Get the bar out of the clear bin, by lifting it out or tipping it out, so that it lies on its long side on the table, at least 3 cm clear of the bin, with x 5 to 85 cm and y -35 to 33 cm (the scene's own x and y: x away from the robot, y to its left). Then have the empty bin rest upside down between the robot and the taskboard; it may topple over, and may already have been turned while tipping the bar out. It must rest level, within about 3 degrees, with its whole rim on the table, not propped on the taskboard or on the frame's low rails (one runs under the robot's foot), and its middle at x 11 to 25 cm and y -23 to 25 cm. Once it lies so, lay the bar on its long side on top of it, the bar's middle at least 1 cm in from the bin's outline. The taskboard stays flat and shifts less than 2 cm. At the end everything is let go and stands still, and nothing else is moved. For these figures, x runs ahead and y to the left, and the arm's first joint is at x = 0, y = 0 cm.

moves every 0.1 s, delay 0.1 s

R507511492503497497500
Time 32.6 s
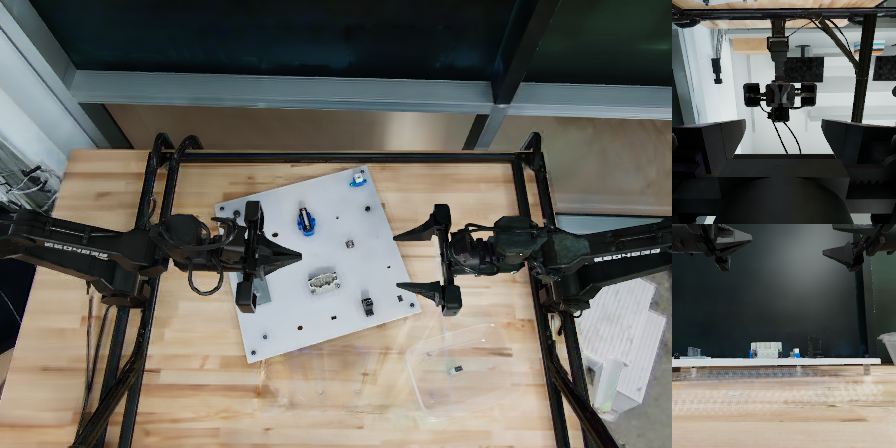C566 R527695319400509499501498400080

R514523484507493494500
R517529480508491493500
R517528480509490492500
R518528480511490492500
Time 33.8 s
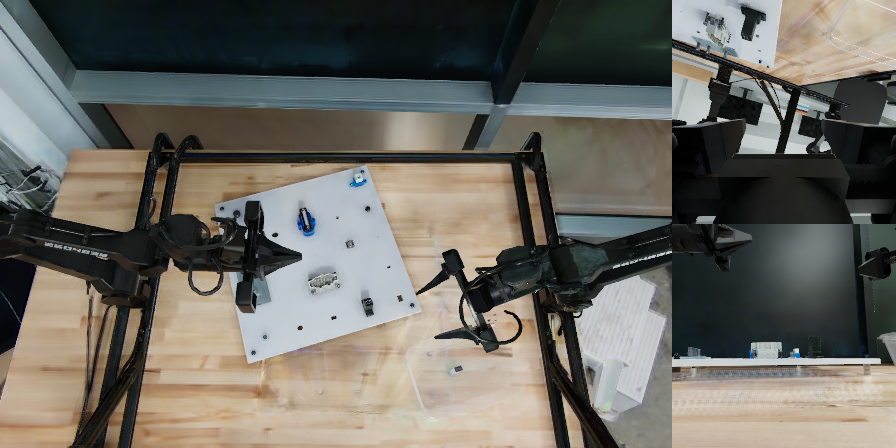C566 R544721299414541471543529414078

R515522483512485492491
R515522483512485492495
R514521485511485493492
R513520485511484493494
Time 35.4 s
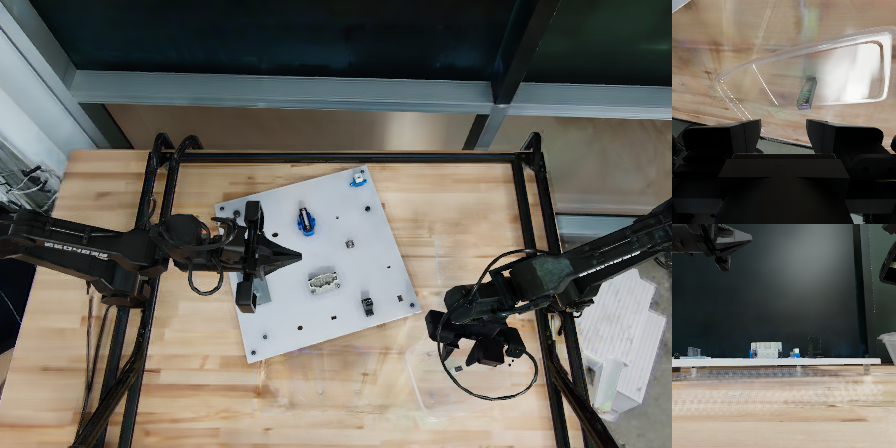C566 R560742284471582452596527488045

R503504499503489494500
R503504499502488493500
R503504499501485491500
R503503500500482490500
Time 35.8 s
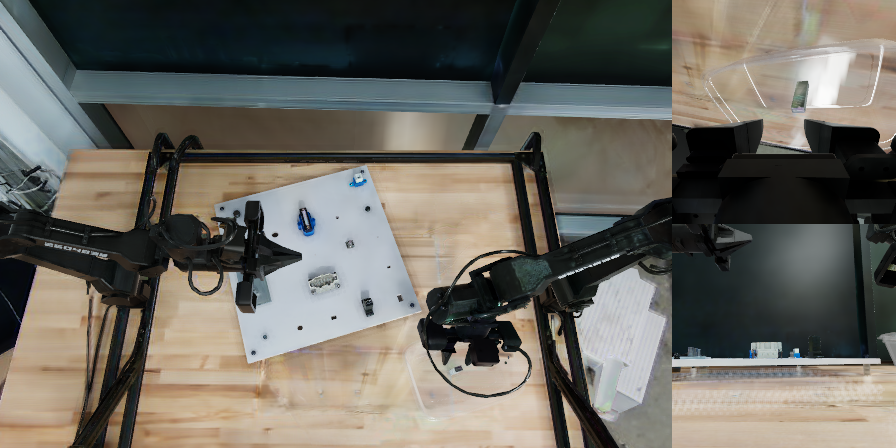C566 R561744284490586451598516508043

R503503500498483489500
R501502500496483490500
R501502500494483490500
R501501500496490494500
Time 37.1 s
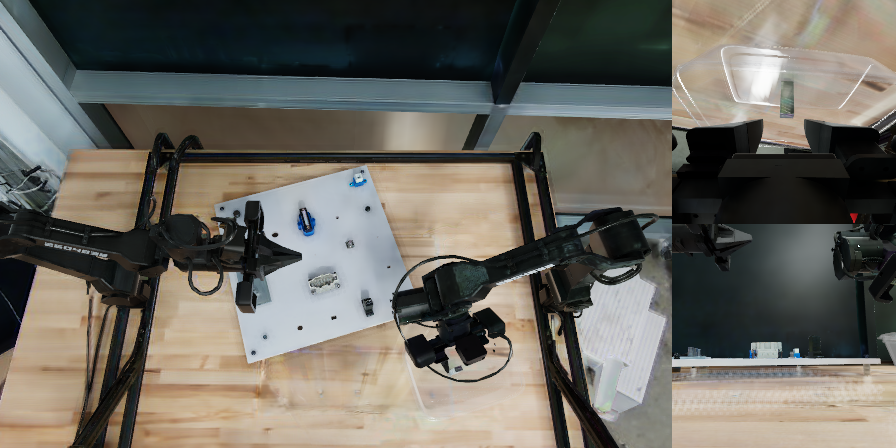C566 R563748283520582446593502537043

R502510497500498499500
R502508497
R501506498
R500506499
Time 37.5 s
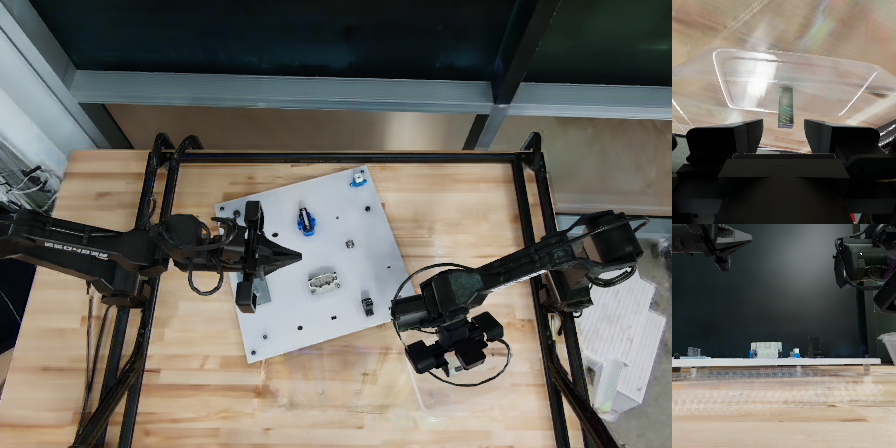C566 R564752282521582446592501539043

R500506500
R501507500
R500506500
R500504500
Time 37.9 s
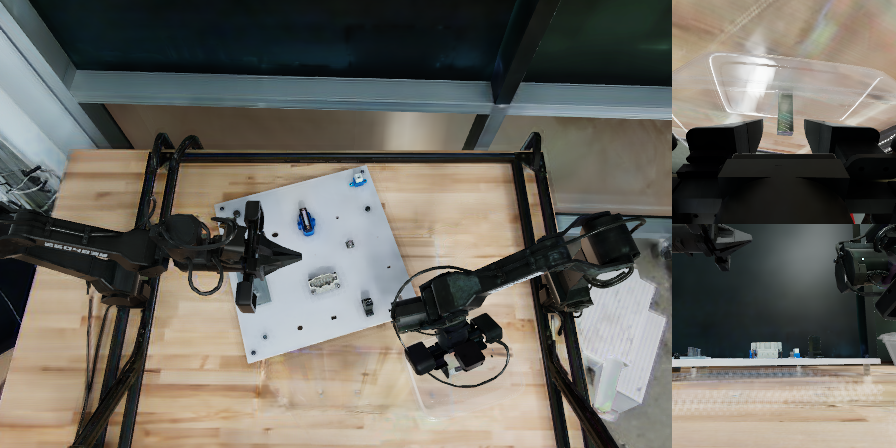C566 R564754282521582446592501539043

hold
hold
hold
R500500500500499500460
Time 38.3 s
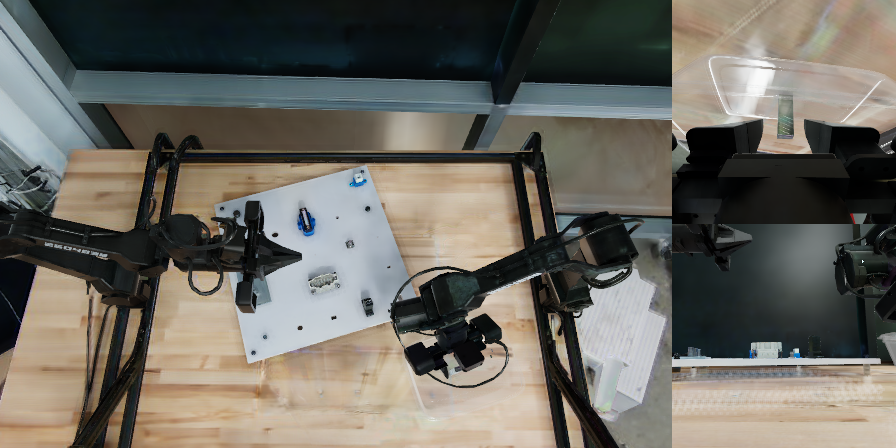C566 R564754282521582446592501539043

R500500500500499500460
R500499500500500500470
R500499500500500500485
R500500500500500500485
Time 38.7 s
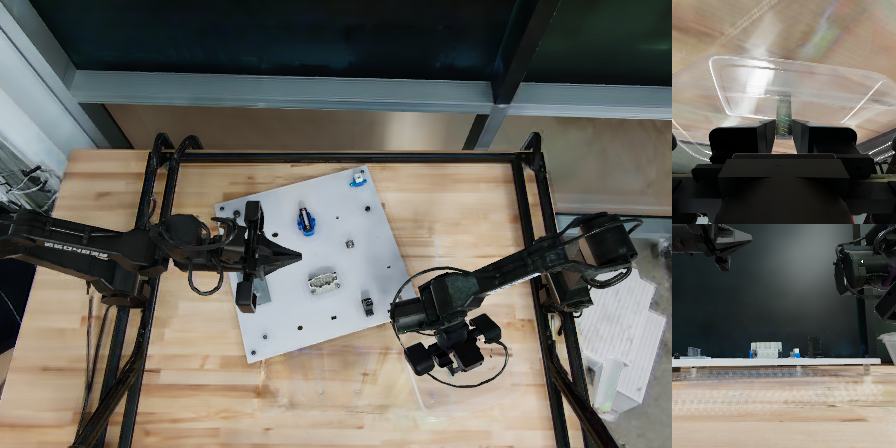C566 R563754282521582446592501539016

R499500500500500501485
R496483501506498503490
R492465502512495504490
R482460503516495506490
R474465504516496508490
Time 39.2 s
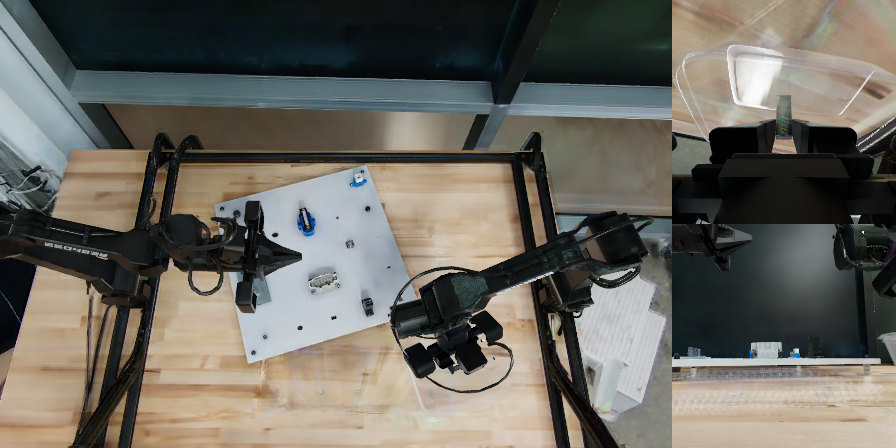C566 R560744282520589459590500544016

R468475504515498509490
R467482504514499508490
R474488503511499506490
R472494502511499506490
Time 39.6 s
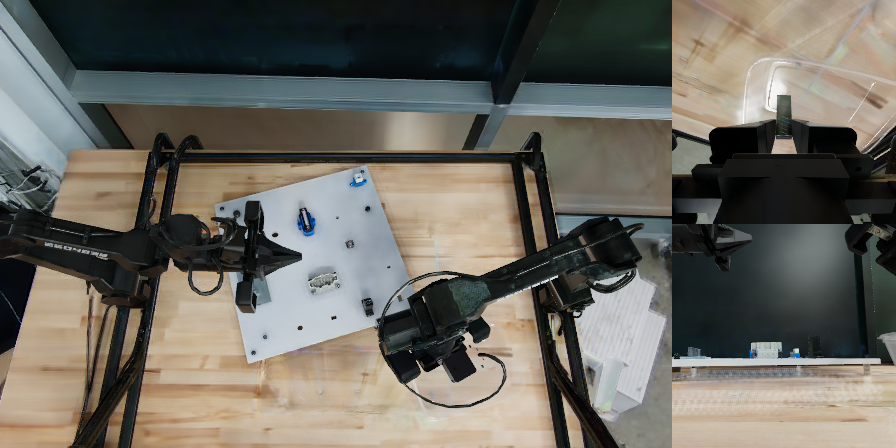C566 R548736284510597477588502547016

R467497501512500506490
R466497501511501506490
R466501501511501505490
R465506500511501505490
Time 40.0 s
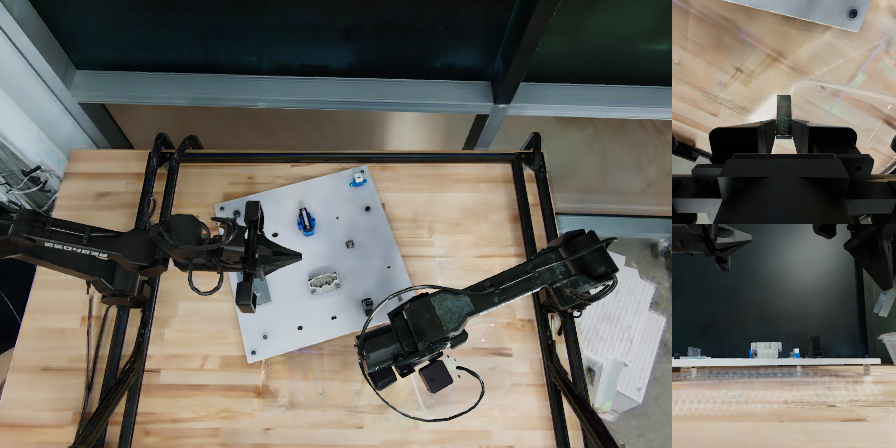C566 R535735284503600492588501547016

R464508500512501505490
R464512499512500505490
R464515499513500505490
R468516499512500504490
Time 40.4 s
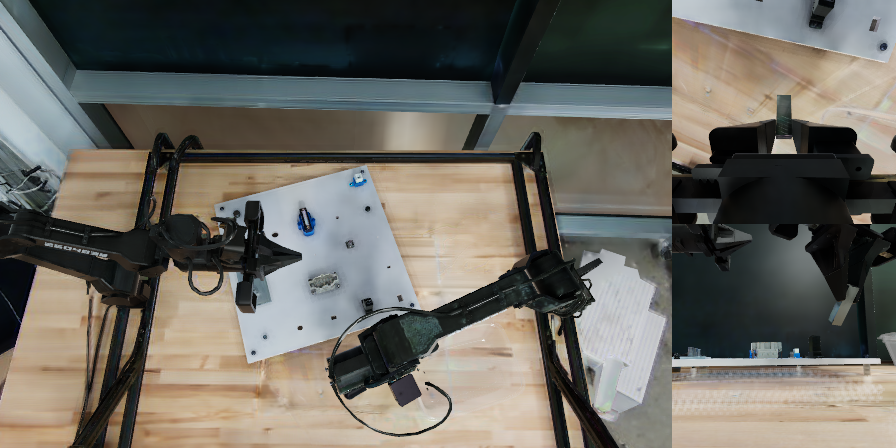C566 R521741284497600509588499547016

R470518499513501505490
R471521498515500506490
R478517499512500505490
R481517499512499505490
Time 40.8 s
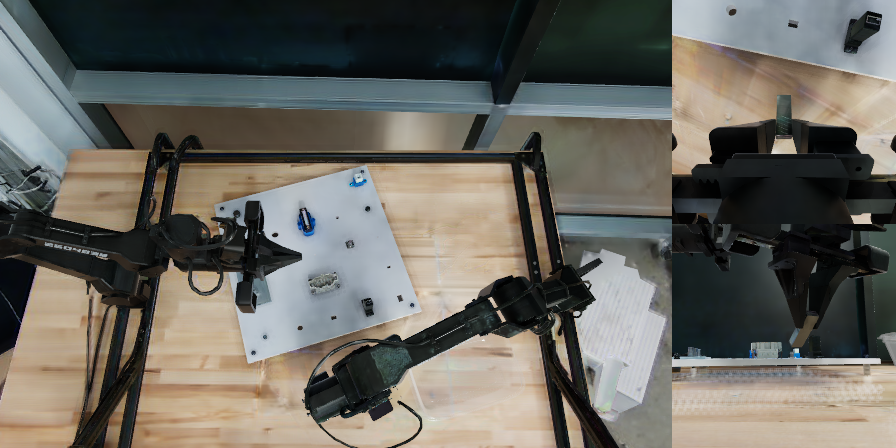C566 R510748283490596527588496547016

R483519499512500506490
R486516500511500506490
R491514499510499506490
R492511500509499506490
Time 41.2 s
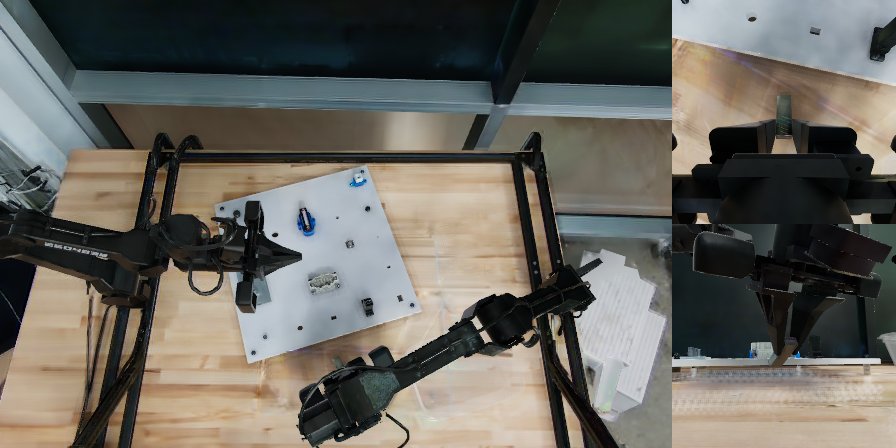C566 R504755283483590541588496547016

R494511500509499505490
R496510500507499504490
R497507500506500505490
R498506499505500505490
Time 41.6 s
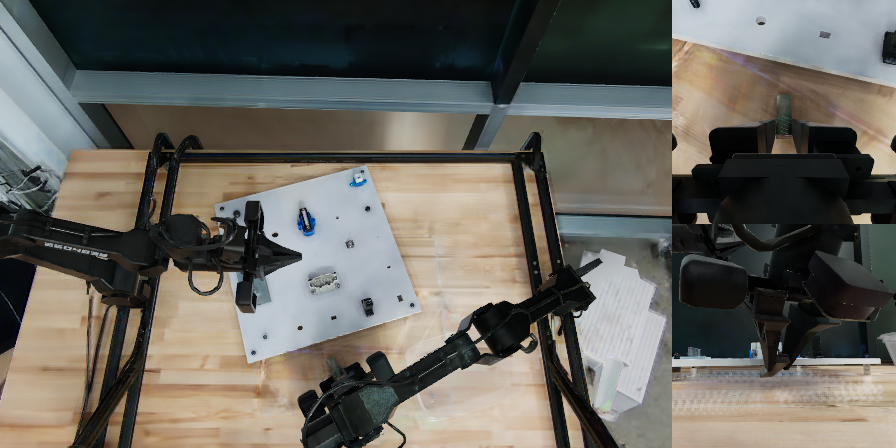C566 R502758283476584549588497548016

R498506500505499504490
R498506501505499504490
R499507500505499504490
R499505500505499504490
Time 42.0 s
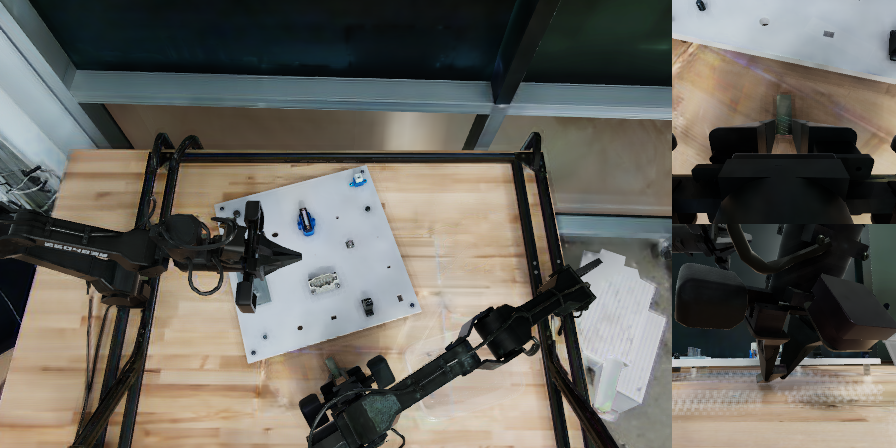C566 R502761283471578555587498549016

R499504501503500502490
R500502500
hold
hold
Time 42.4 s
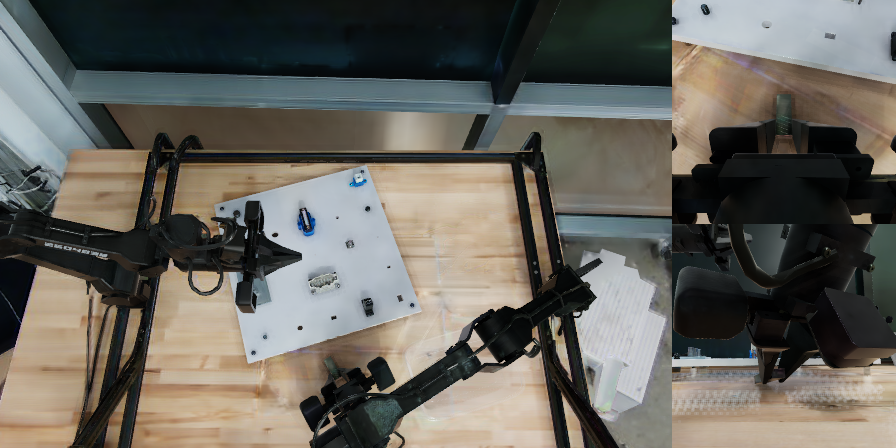C566 R502761283468576557587499550016

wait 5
R500501500500500500519
R500501500500500500519
R501501500500500500516
hold
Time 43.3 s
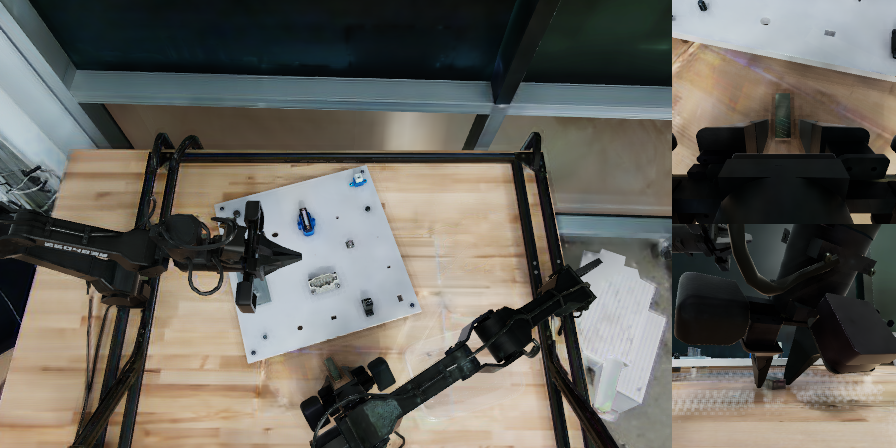C566 R502762283469576557587499549033

hold
hold
hold
R501486501495505504500
R504475501489509507500
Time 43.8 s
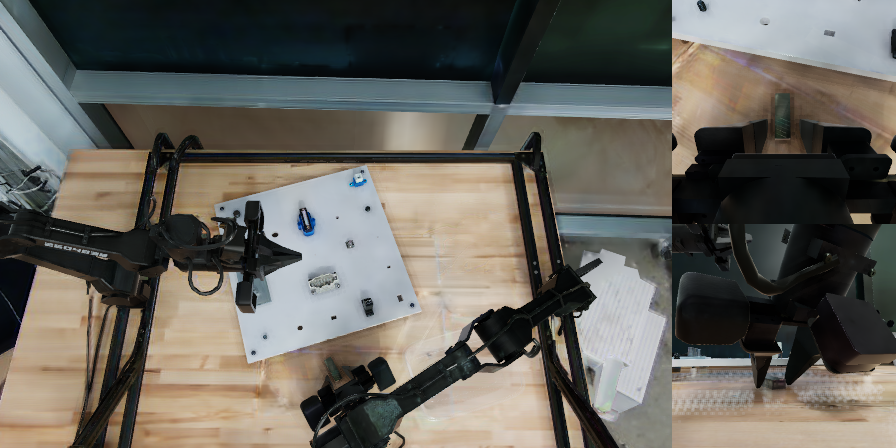C566 R502761283469577556588501548033

R509472503486512509500
R512476504486512509500
R517481505487512508500
R519483505487513508500
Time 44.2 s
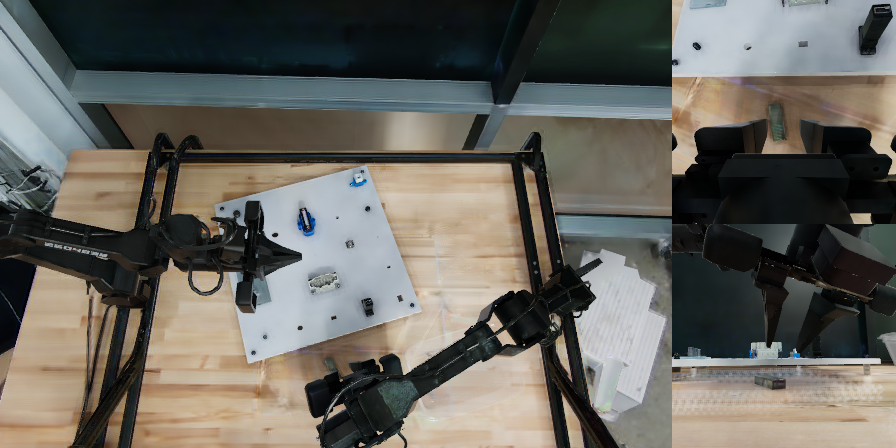C566 R506750284468583546593520530033

R522486507486513507500
R523487507486512507500
R526490508486512507500
R528491508486513507500
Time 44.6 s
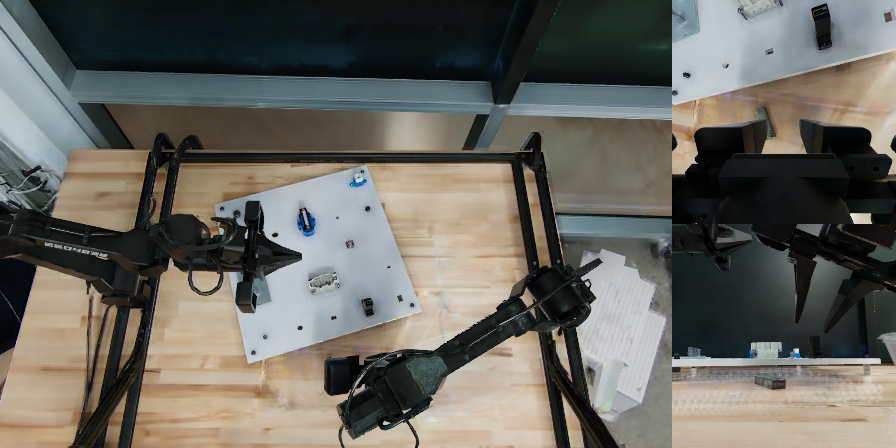C566 R516745287466587536594533508033

R530493509486513506500
R531494509485512506500
R532496509485512506500
R532497509485512506500
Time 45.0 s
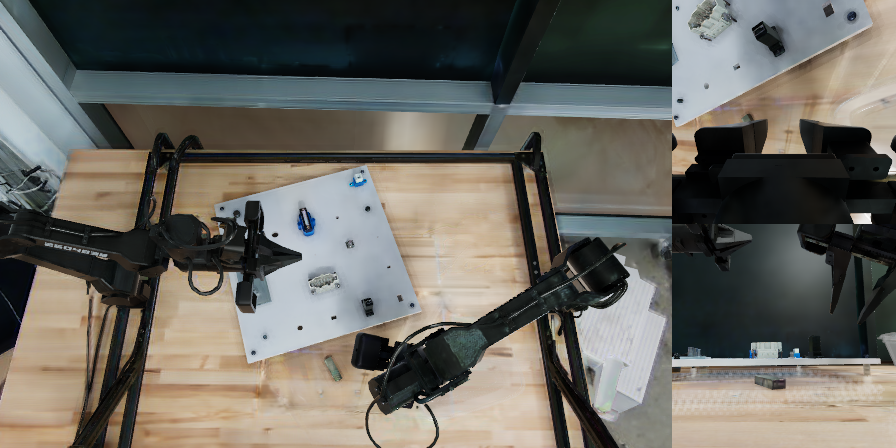C566 R528742290464590524590540484033

R533498509486512505500
R533499510486512505500
R533500509485513505500
R532500509484512505500
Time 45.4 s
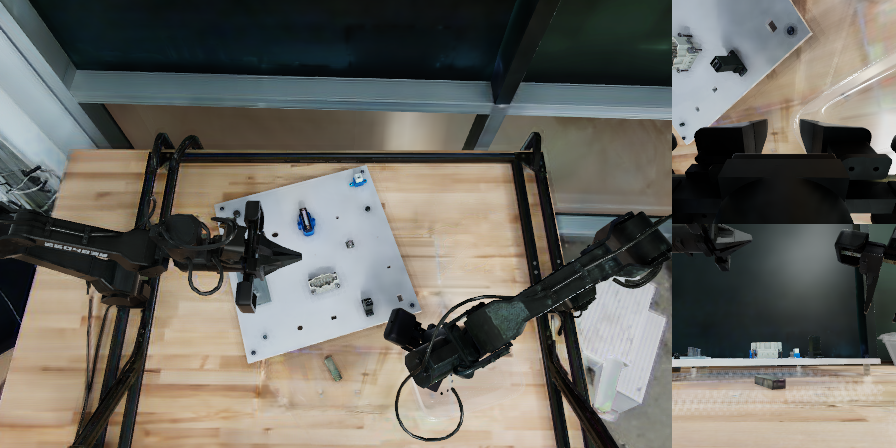C566 R541741294460591513582541461033

R531500508484512504500
R531502509485512504500
R529502508485512504500
R528503508485512504500
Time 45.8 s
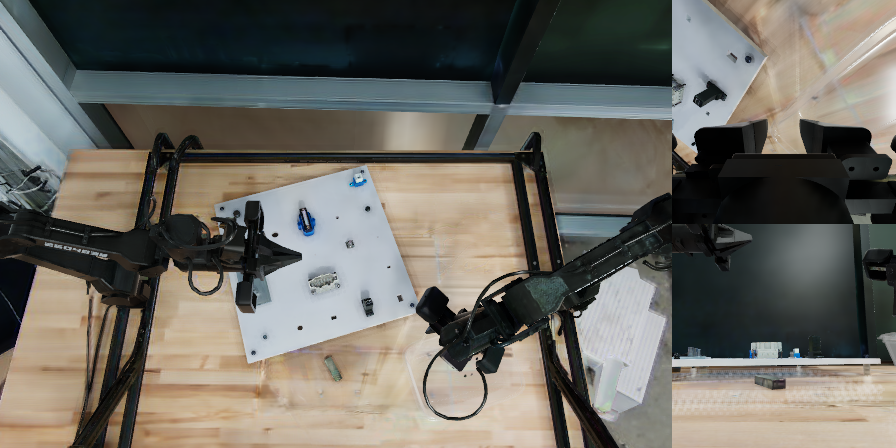C566 R553741297456590501571536439033

R525502507484512504500
R524503506484512503500
R514501503490507502500
R512502503491507501500
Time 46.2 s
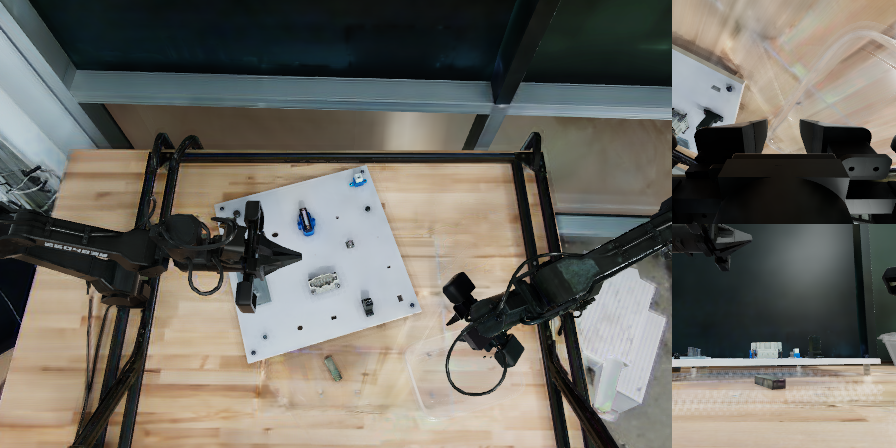C566 R562742299451587490559524423033

R513502503490508502500
R511503503491507502500
R509501502491507501500
R508501502491507501500
